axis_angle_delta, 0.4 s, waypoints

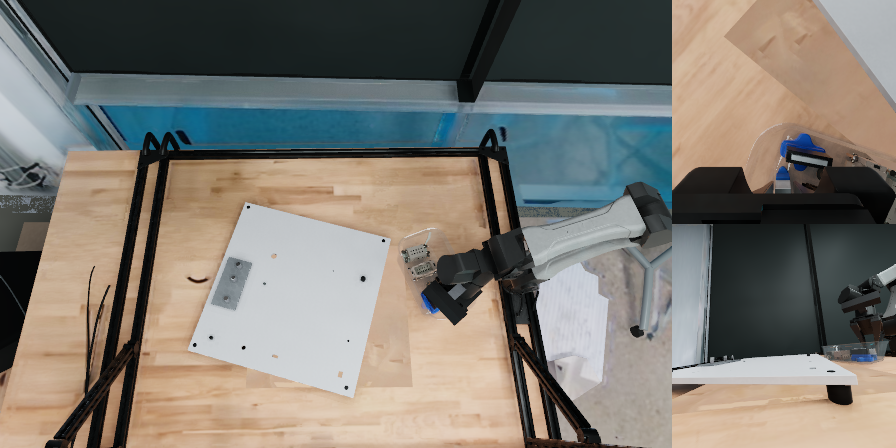R 162 41 33, 31 24 -92, 64 -77 1, 23. Camera 447 301 1057, -1 -40 -92, -100 1 1

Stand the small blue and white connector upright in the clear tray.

position: -0.5 -2.5 7.4; rotation: -0.22 0.43 -0.88 8.3; gripper: 2.4
